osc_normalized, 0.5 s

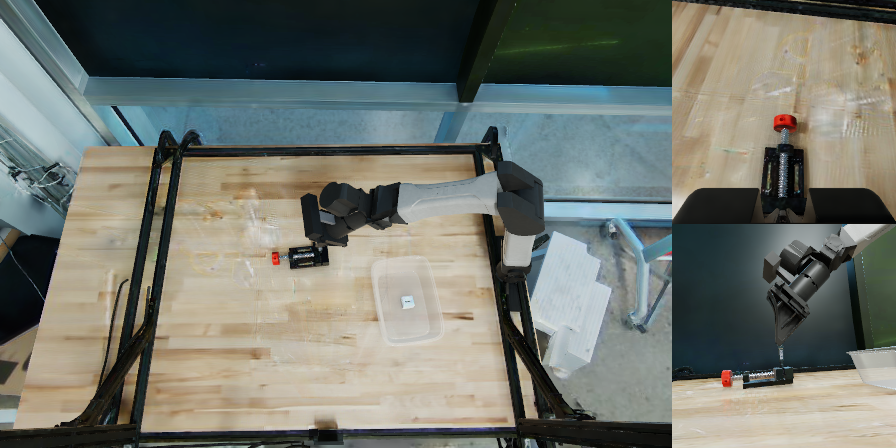R 475 -51 95, 70 9 -71, 14 -99 1, 5. Camera 445 322 1072, -1 -40 -92, -100 1 0

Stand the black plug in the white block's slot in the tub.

[0.066, -0.002, 0.128, 0.000, 0.000, 0.000, 1.00]
